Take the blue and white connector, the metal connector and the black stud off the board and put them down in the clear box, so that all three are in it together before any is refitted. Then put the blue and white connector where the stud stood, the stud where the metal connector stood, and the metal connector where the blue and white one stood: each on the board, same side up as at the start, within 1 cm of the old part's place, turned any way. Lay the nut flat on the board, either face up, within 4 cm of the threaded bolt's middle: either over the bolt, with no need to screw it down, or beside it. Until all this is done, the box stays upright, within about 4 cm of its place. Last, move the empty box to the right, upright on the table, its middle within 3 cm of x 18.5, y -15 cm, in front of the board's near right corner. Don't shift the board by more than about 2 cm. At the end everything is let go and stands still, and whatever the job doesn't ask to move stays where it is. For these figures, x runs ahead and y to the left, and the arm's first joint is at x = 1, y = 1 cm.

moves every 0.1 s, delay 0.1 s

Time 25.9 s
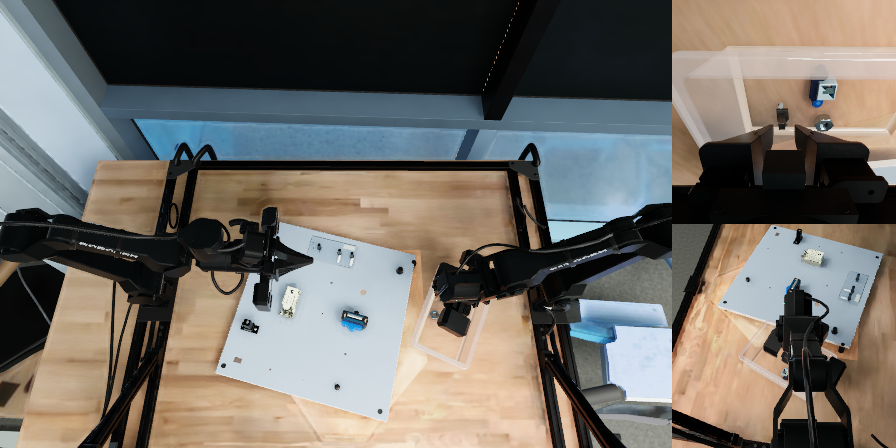C565 R559758328473595513458501409021

R493467504497500498509
R489469507497500497509
R480478512497500498506
R476488514498500498500
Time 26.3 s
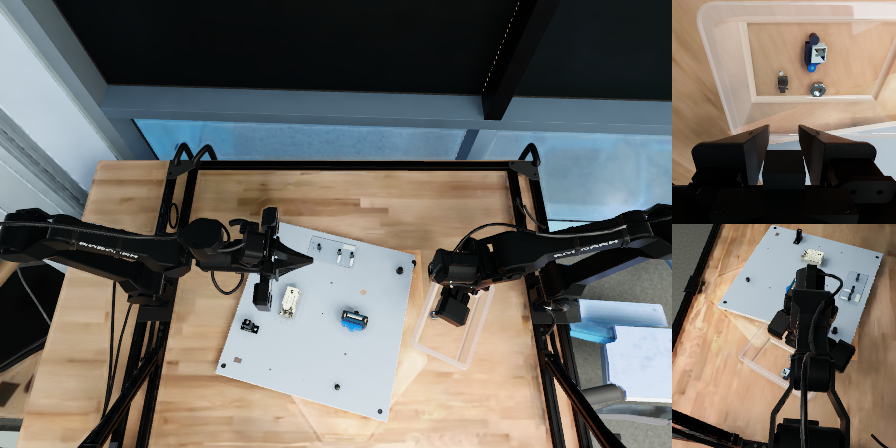C565 R554747331476597509458498409029

R483496509
R485501507499500499500
R486506508498500498500
R485506509
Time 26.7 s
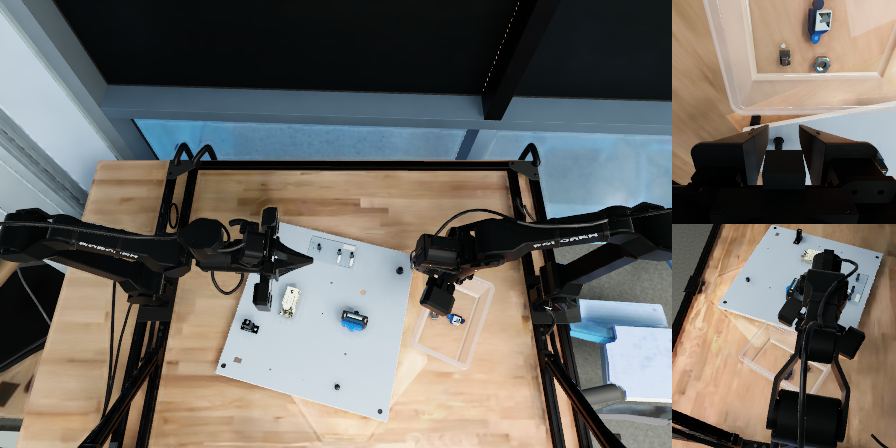C565 R548747335478597507458497409029

R487504506499499499500
R493502503
R495502502
R494504503499500499500
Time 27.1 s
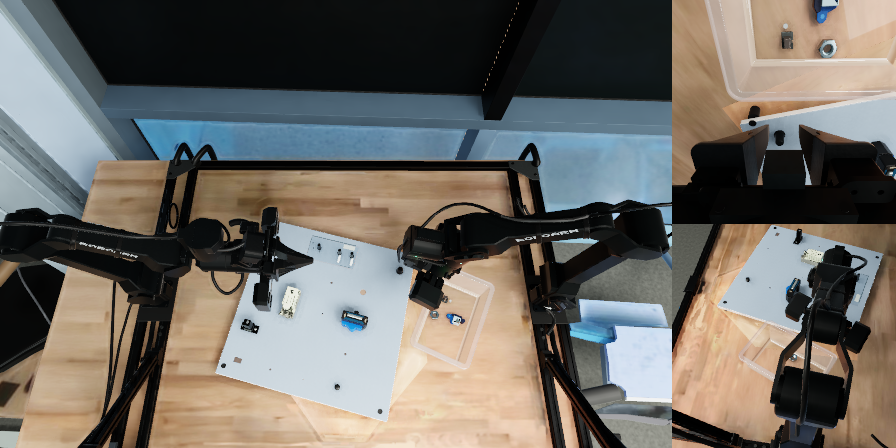C565 R544748337479598506458497409029

R494504503
R495503503
R496503503499500499500
R495503502
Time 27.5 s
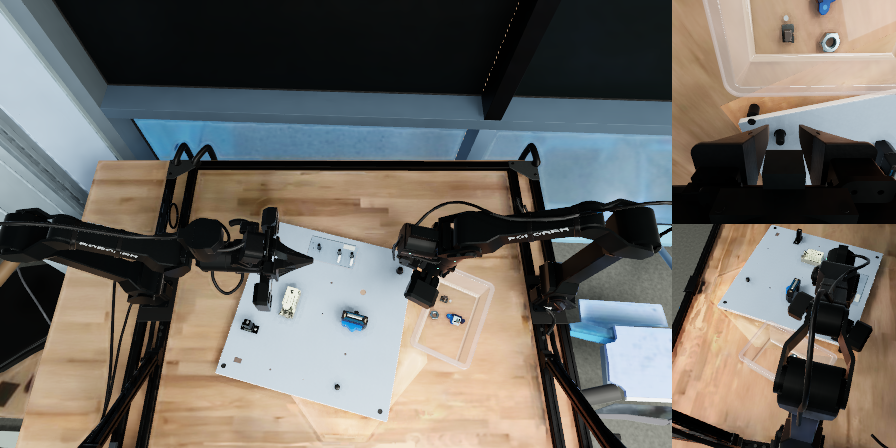C565 R542750338480598505458496409029

R495502502
R497501501
hold
hold
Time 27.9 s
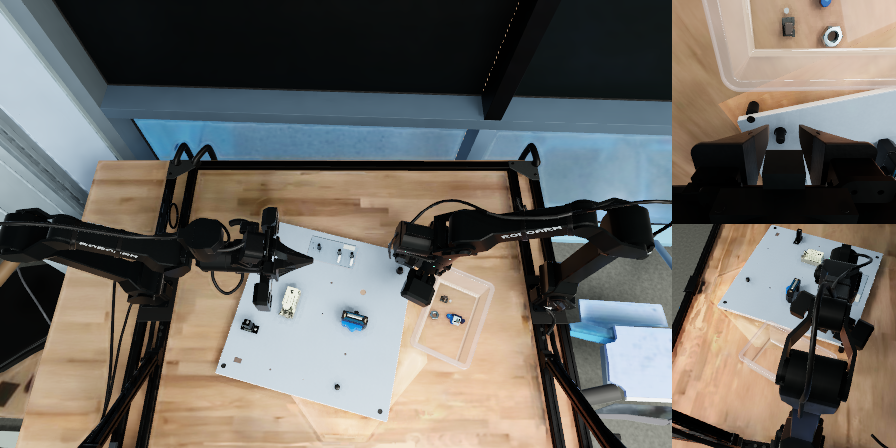C565 R541750338481598504458496409029

hold
R493501504498500493500
R486502509498500486500
R481506511498500485500
R483511510498500486500
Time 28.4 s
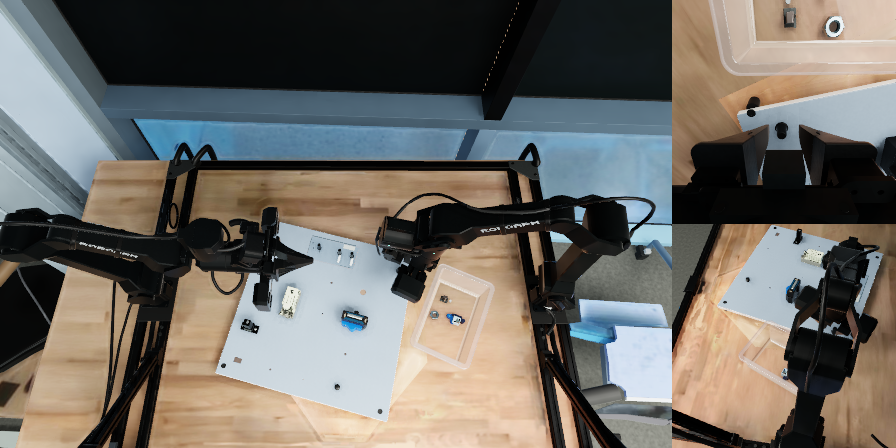C565 R537751341495600501458499409029

R488514507499500493500
R495516503
R499513501
R500509500
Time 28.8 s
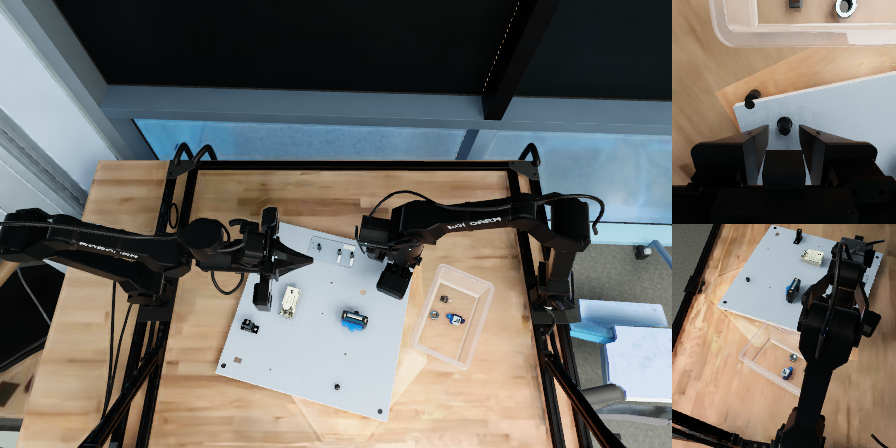C565 R534757343501600500458500409029

R500504500500500500476
R501502500500500500476
R501501499500500500486
R501501500500500499491
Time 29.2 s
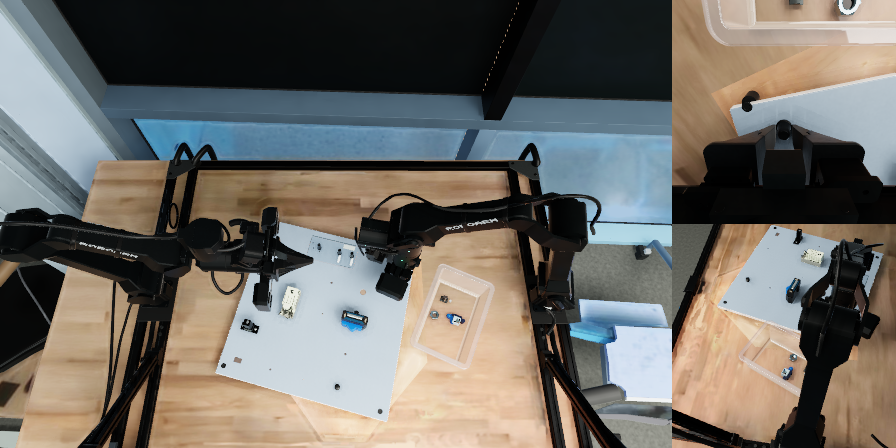C565 R534758343501600500458500409016

R501500500500500499491
R500500501500500500491
R501495500
R501490500
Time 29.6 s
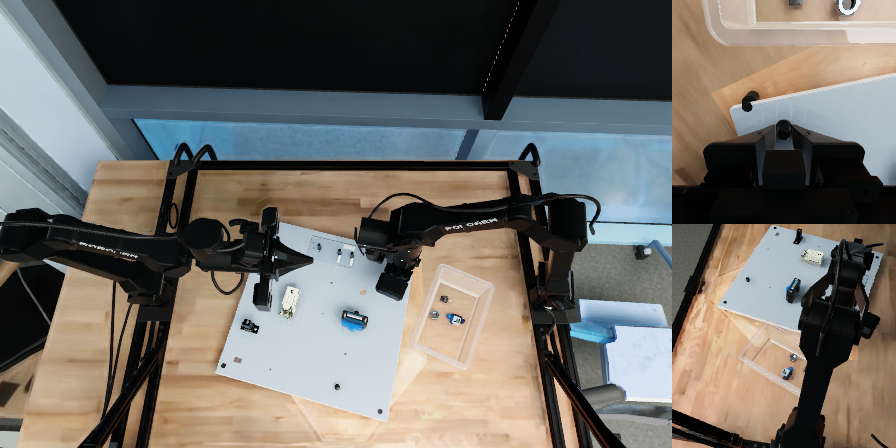C565 R534758343501600500458500409016

R501480499
R500472500
R501482500
R500494500
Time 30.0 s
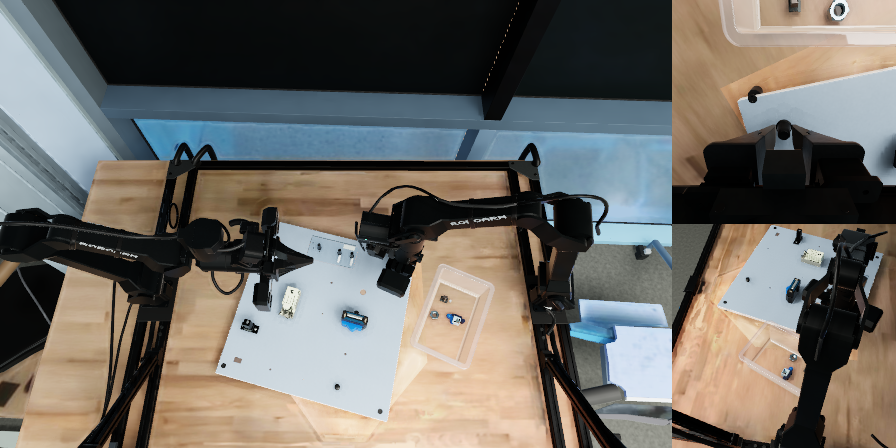C565 R534750343501600500458500409016

hold
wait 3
R505498493
R510497486
R515496478
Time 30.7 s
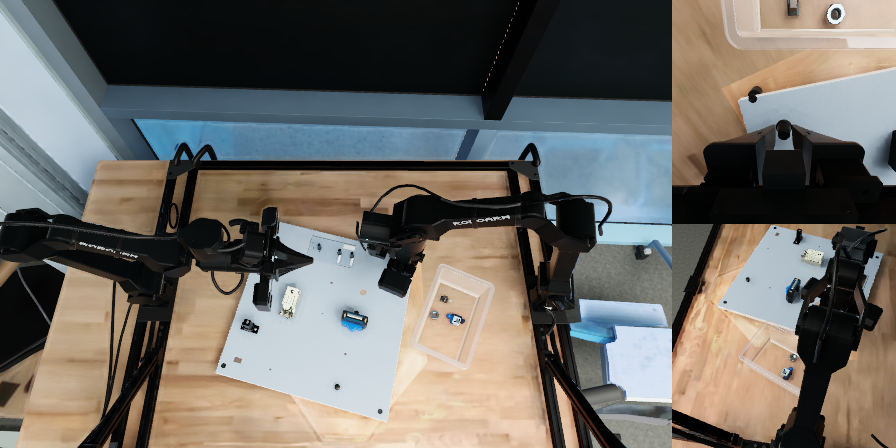C565 R535749340501600500458500409016

R517494474
R519494472
R519494472
R520496472
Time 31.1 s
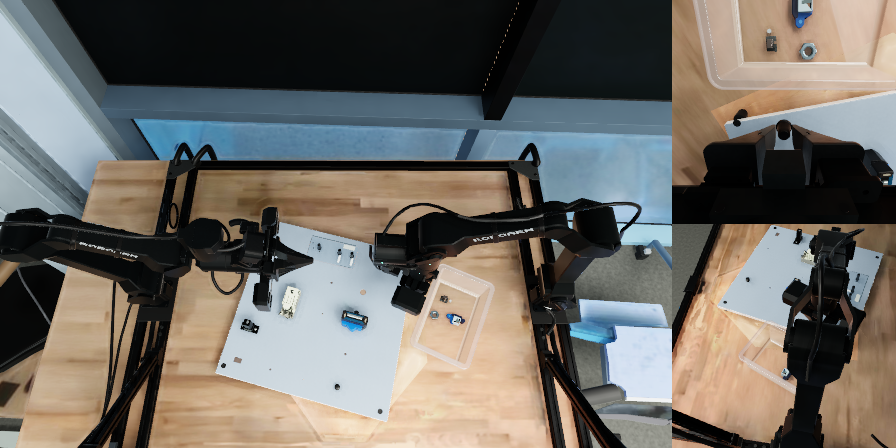C565 R542747330501600500458501409016

R520497471
R520501471499500500490
R519503472
R518510473
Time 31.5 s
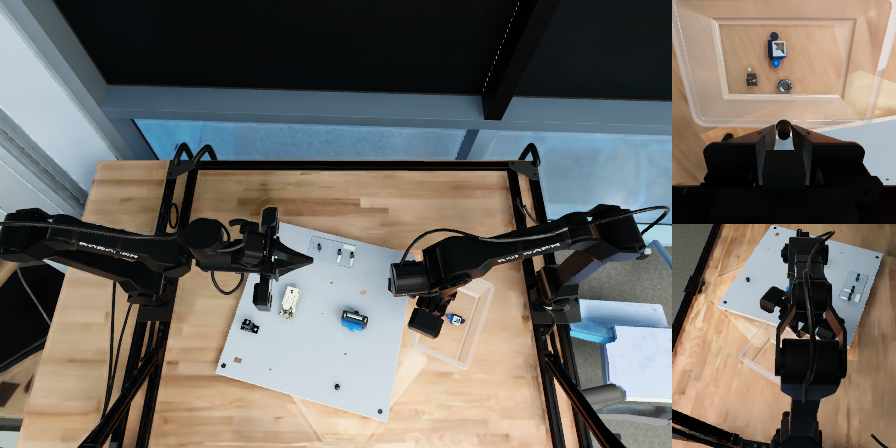C565 R549746318501600501458501409016

R517514475
R513522480
R509524486
R506519492
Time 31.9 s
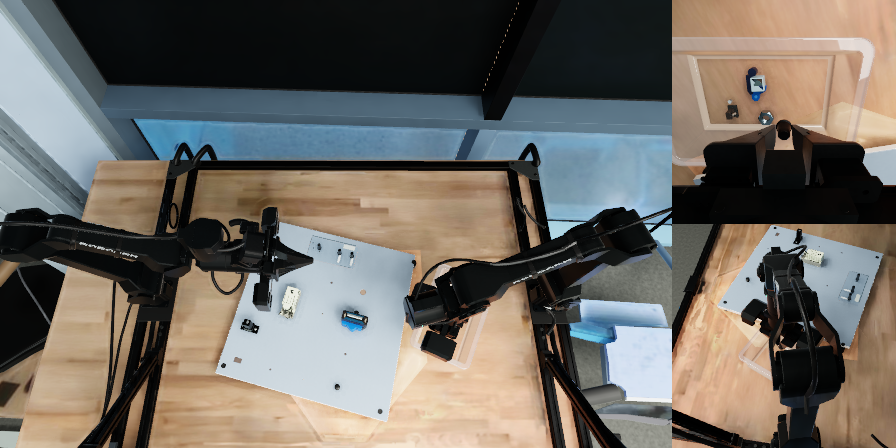C565 R554754310501600501458501409015

R503516495
R501516497
R502515498
R502512499
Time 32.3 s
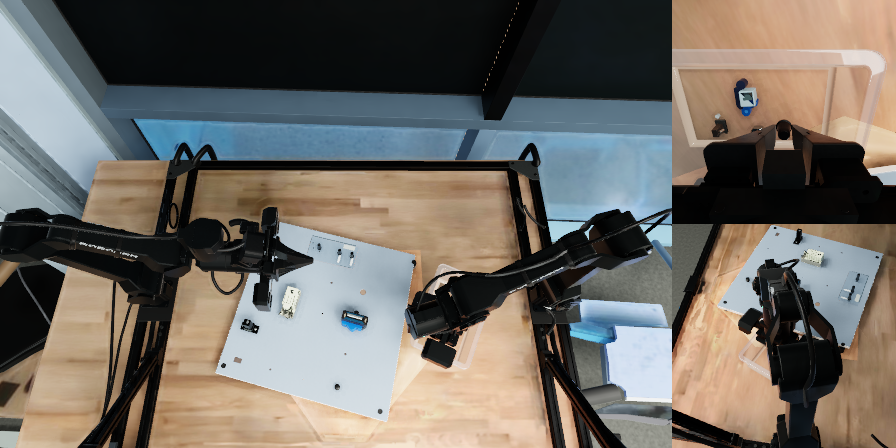C565 R555760308501600501458501409015

R501510500
R500508500
R501507500
R501507500
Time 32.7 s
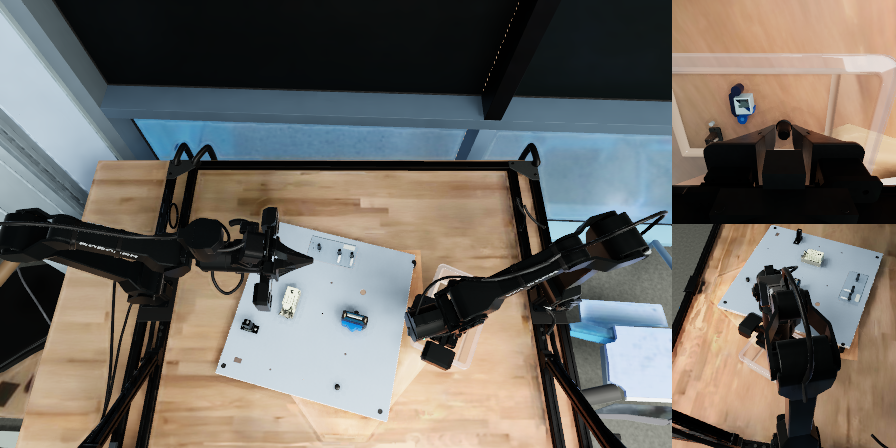C565 R555763308501600501458501409015

R500507500
R500506500
R500504501
hold
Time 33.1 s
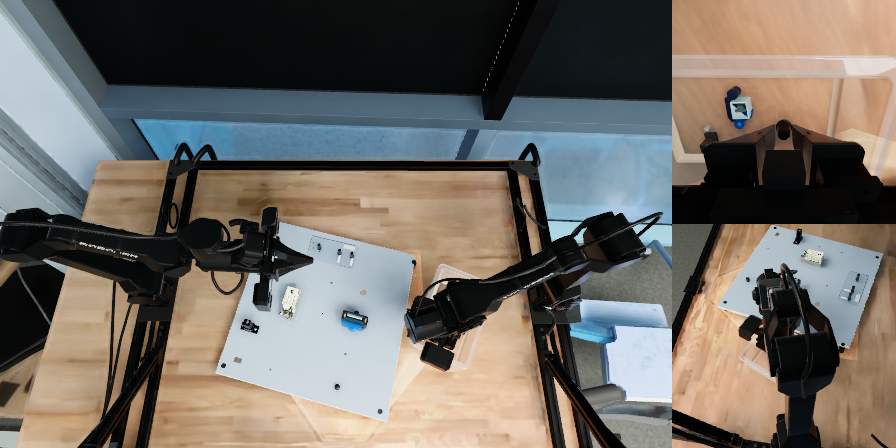C565 R555765308501600501458501409015

hold
hold
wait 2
R501500500500499500514
R501501500500499500510
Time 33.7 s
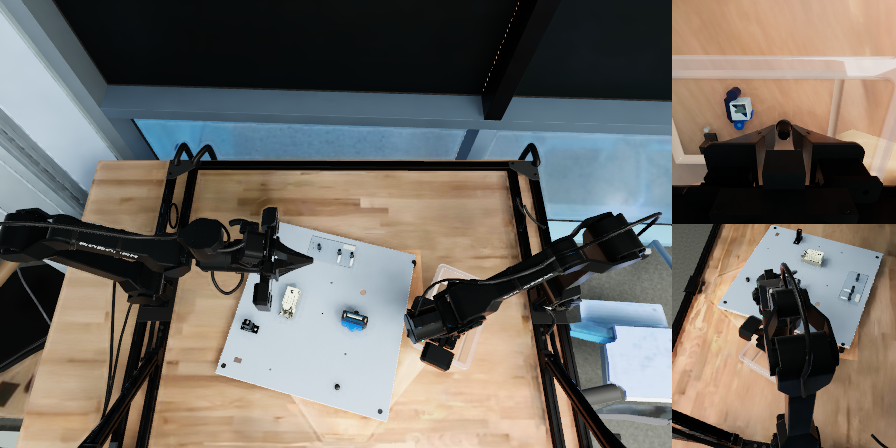C565 R555765308501600501458501409017

R500501500500500500507
hold
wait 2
R500492500
R501486500
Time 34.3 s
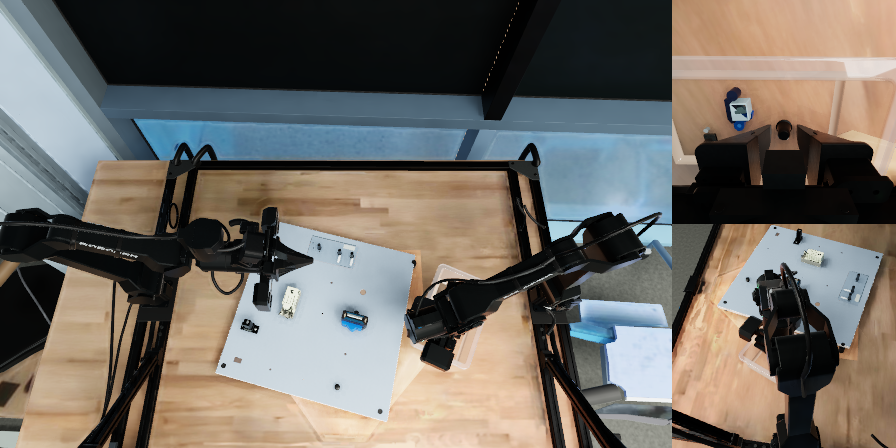C565 R555765308500600500458501409025

R505479502499499503500
R511476505498499505500
R517479508498500507511
R521482510498500507511
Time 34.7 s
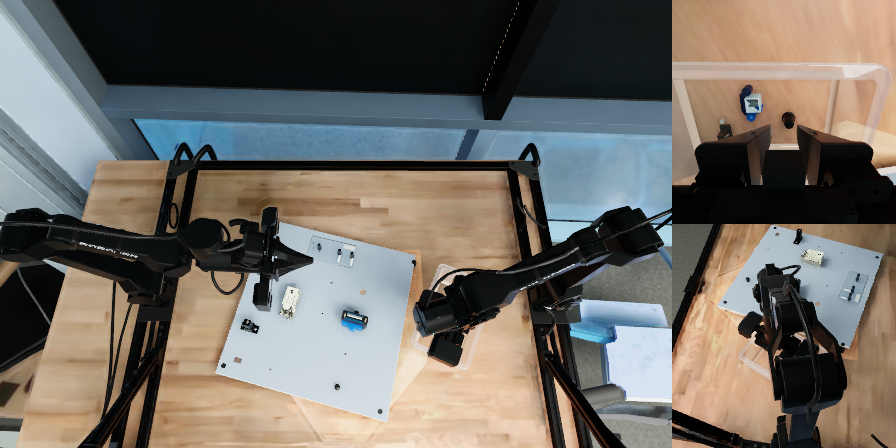C565 R559756310495600499459497409028

R521487510498500506507
R517490509498500505500
R513494506499499504500
R510495504499499503500
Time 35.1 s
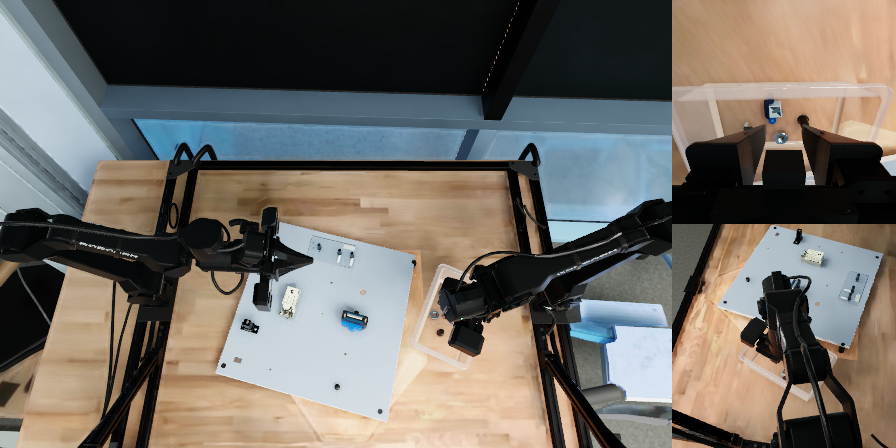C565 R566752313487599497459492409035

R506497503
R506498502499500502500
R505497502
R506498503499500502500
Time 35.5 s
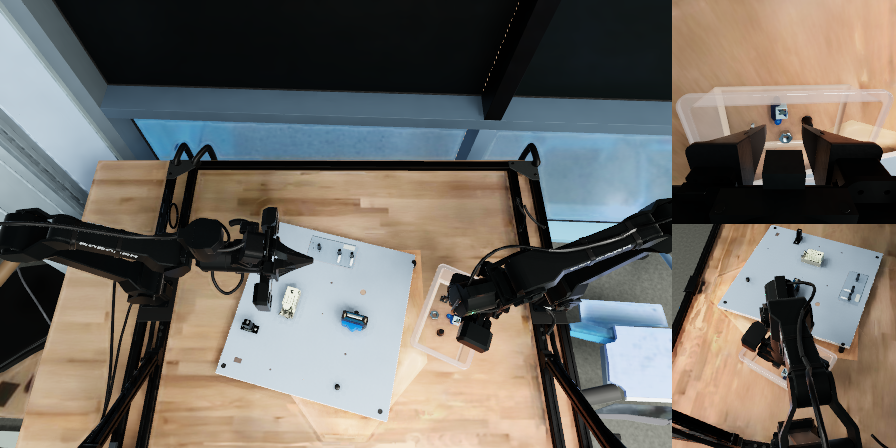C565 R568751314484599496460490409035

R505497502499500503500
R505497502
R505497503500500502500
R504499502
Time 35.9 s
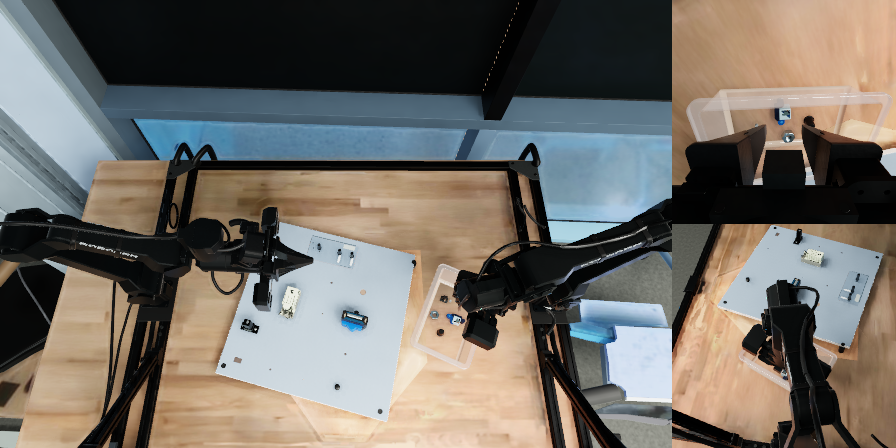C565 R570749315481598495460488409035

hold
hold
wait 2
R496507500501499495500
R493513500503499490500
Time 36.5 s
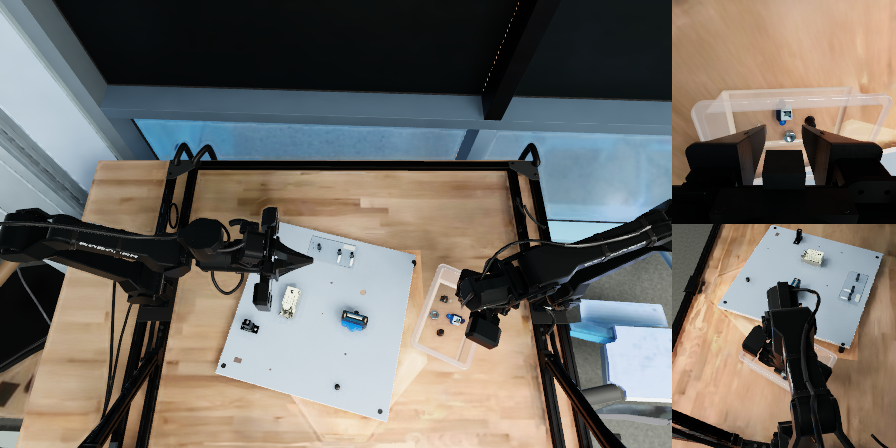C565 R570750315483598496460489409035

R489520500504499487500
R487524500504499487500
R489523499503499491500
R492522500502499495500
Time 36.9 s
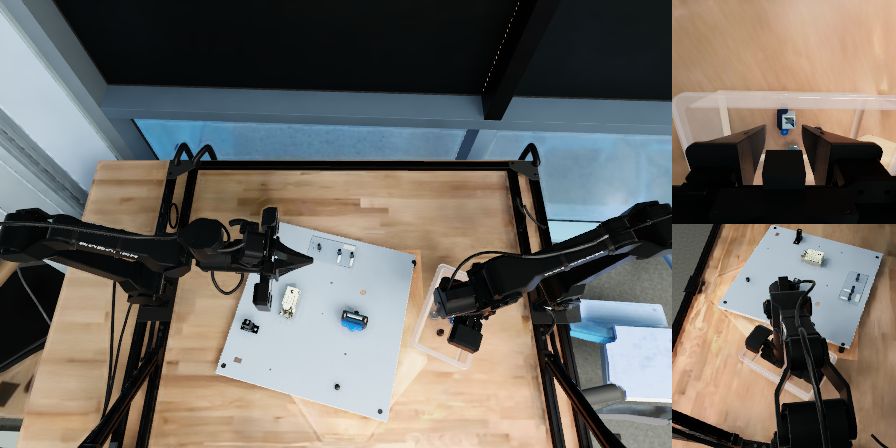C565 R566759315499600500461500408035

R496518500
R498515500
R500510500
R501508500
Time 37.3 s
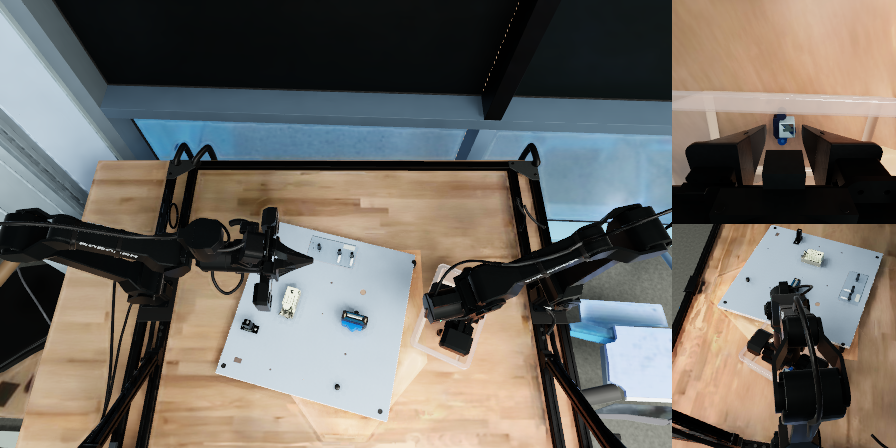C565 R565765315501600500461501408035

R500504500500500500474
R500502500500500500474
R500500500500500500484
R500500500500500500488
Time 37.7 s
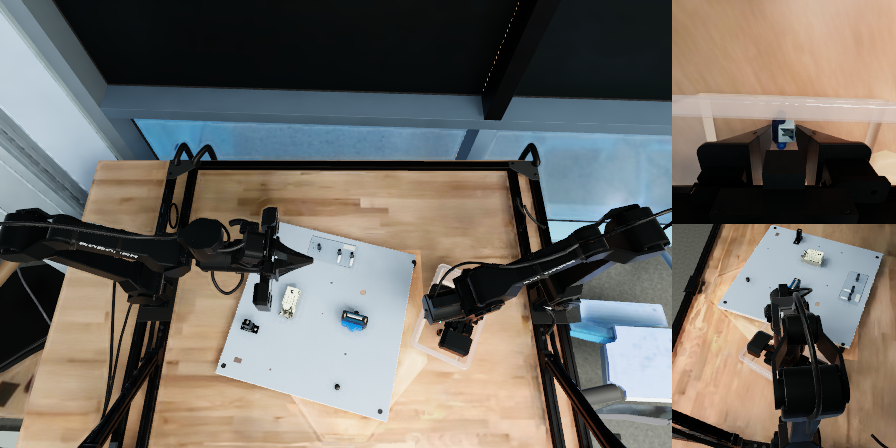C565 R565766315501600500461501408023

R500500500500500500488
R500500500500500500488
R500494500
R500489500
R500479500
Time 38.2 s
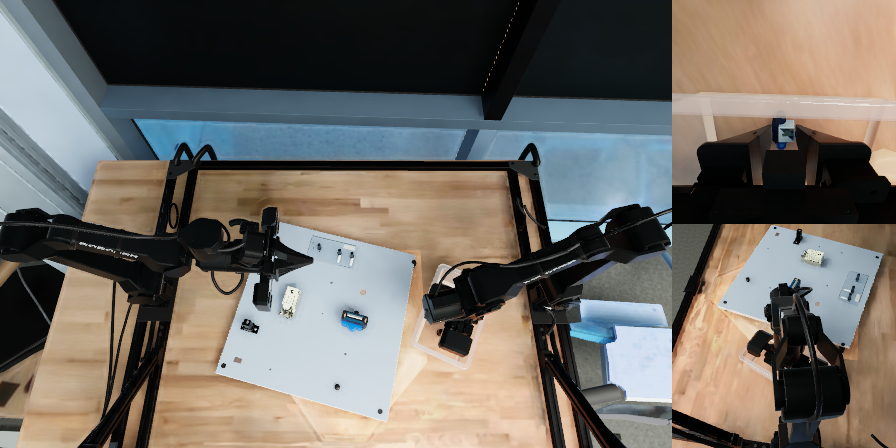C565 R565764315500600500461500408023

R500472500
R500467500
R501468500
R500480500
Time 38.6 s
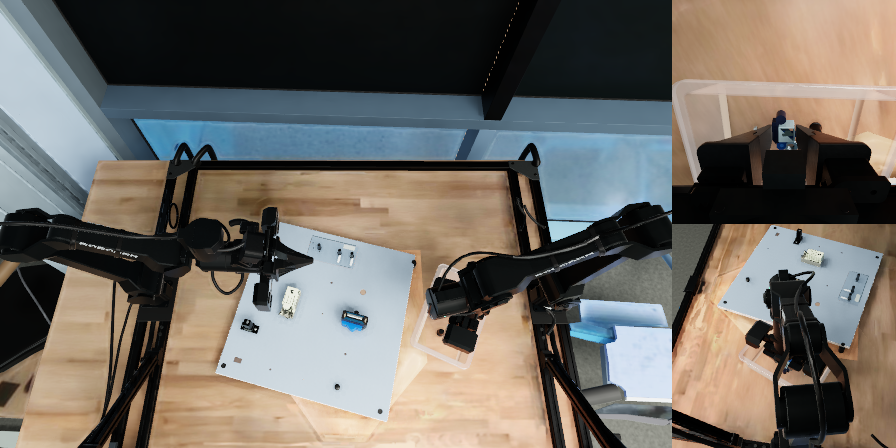C565 R565752315501600500461501408023

R500493500
hold
hold
R496493503500497500490
R492486506500494500490
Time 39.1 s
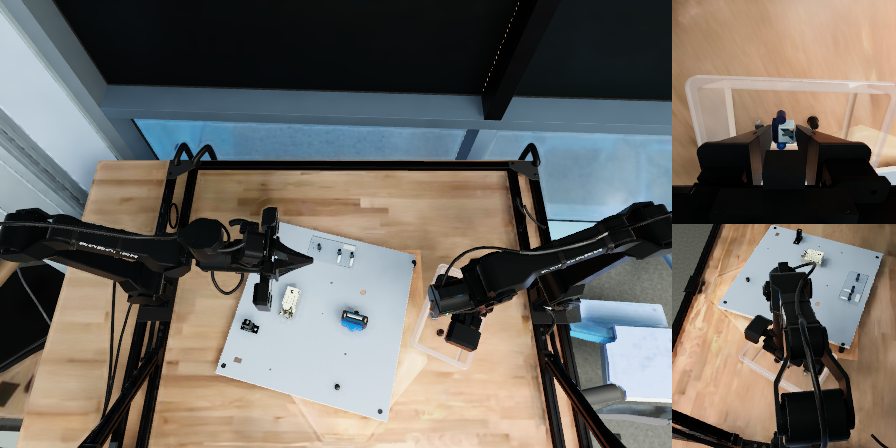C565 R564749316500600500462501408023

R483487515500492500490
R477491521501492500490
R473495524501493500490
R472497523500492500490
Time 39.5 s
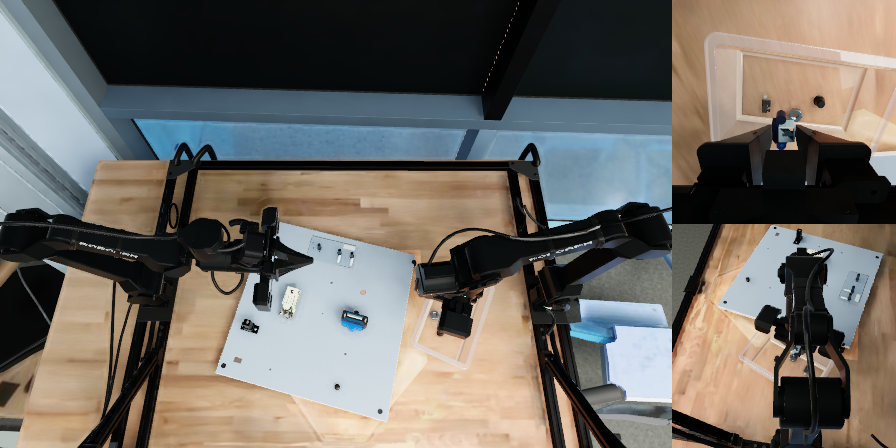C565 R557745323501600501473501404023

R472500523500492499490
R472500523500492500490
R473501523501492500490
R473503524501492500490
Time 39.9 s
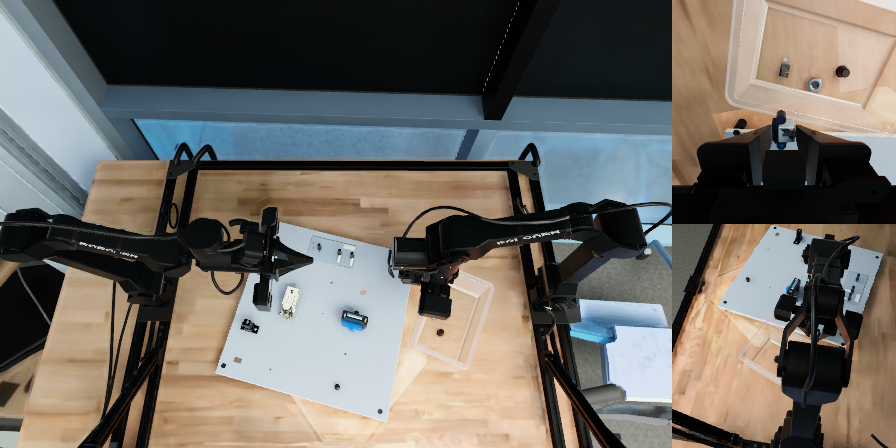C565 R546745333501600500482501402023

R473507522500492500490
R477510520500493499490
R485508513500495499490
R490511508
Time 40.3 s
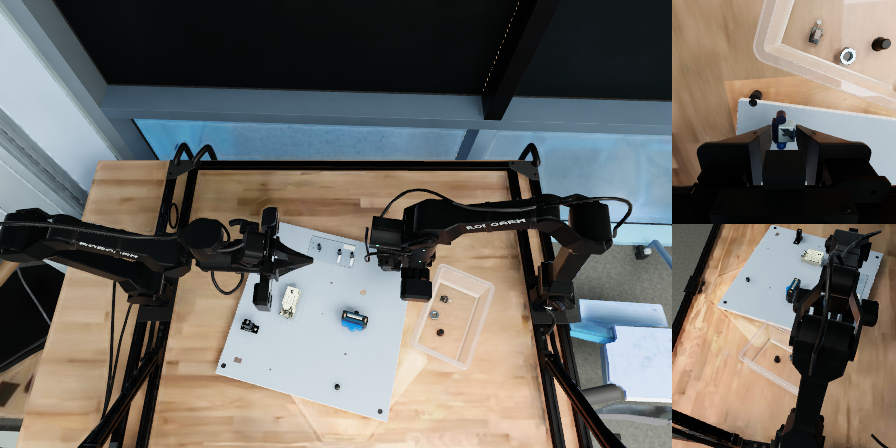C565 R537749341502600500493500400023

R493514506500498500490
R493514505
R495511504
R497509503
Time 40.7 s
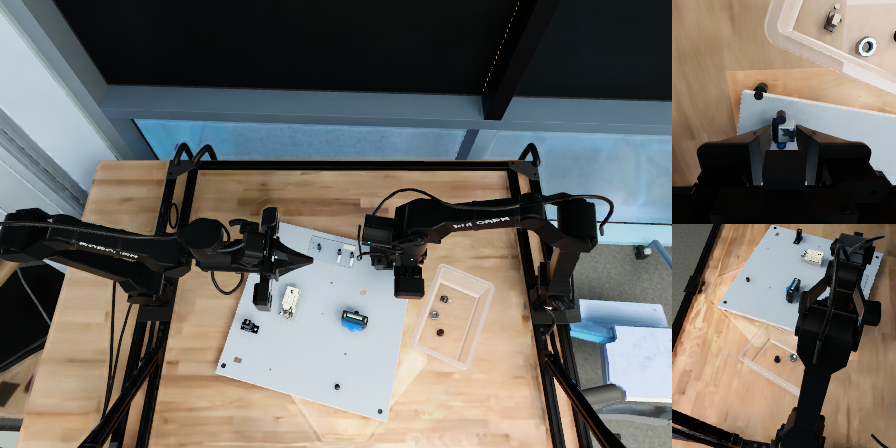C565 R535753343501600500495500400023

R499508502
R500508500
R500507500
R500507501
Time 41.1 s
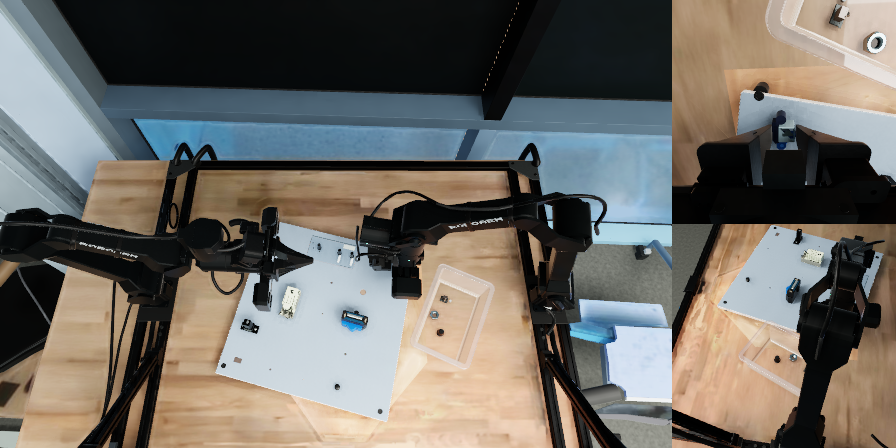C565 R534756343501600500494500400023

R500507501
R500505500
R501503499
hold
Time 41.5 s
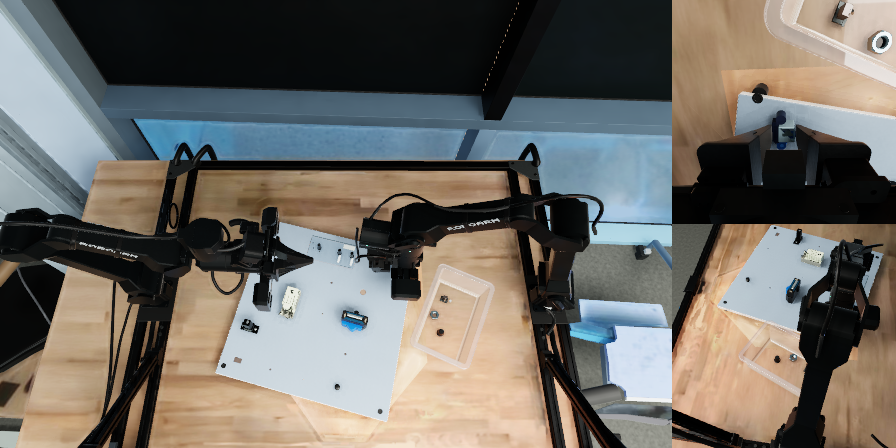C565 R534758343501600500494500400023

hold
hold
R500501501500499500514
R500501500500499500510
R500500500500500500507
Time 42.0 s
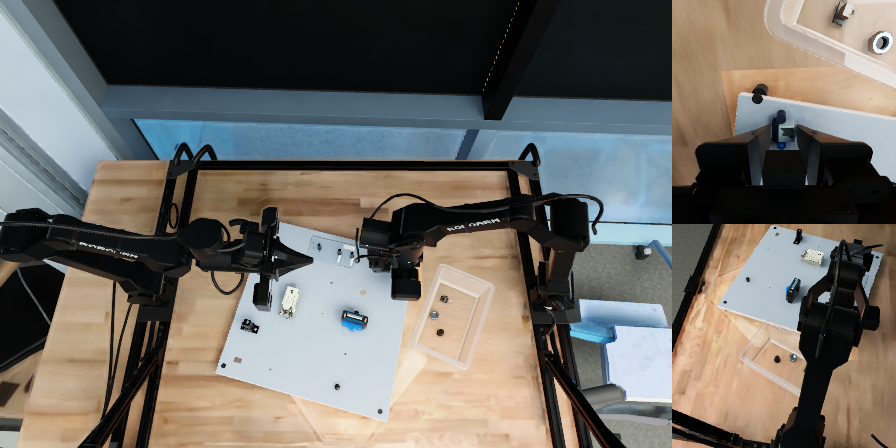C565 R534758343501600500495500400032

hold
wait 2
R500492500
R501484500
R507477493500502503500
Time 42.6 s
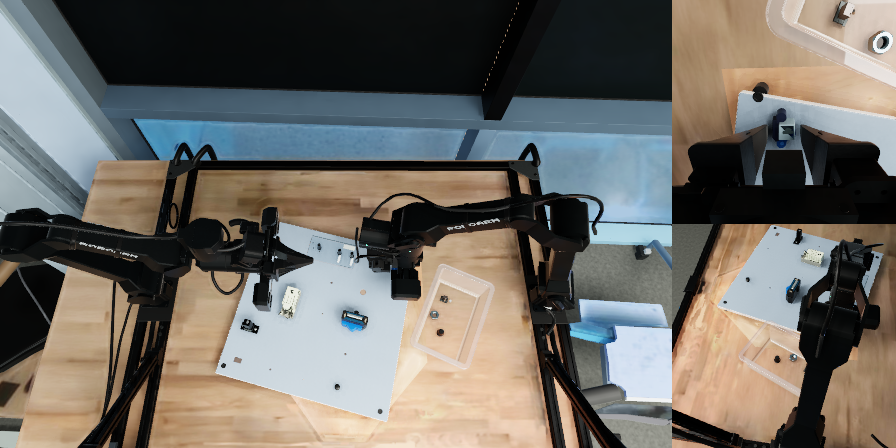C565 R534756343501600500495500400032

R512476486501503505500
R518484479501504506494
R520489476500504506494
R523495474500504505500
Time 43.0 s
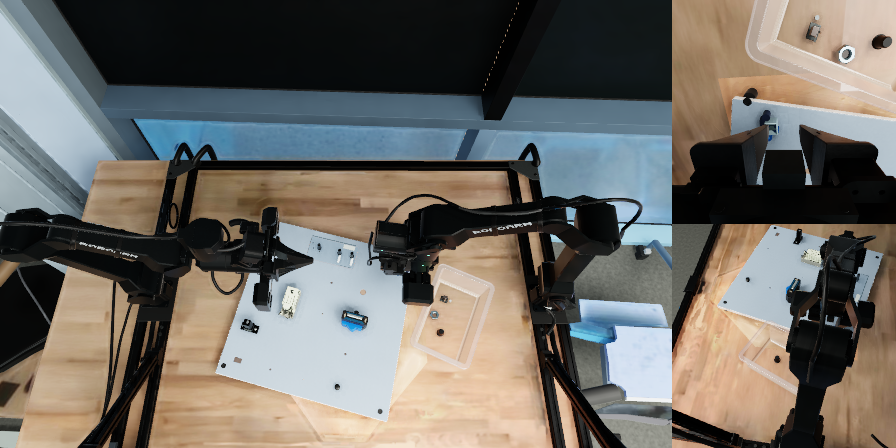C565 R540748336495600501490501400027

R522496474500504506500
R522500474500504506500
R522501475500504506500
R522504475501505506500
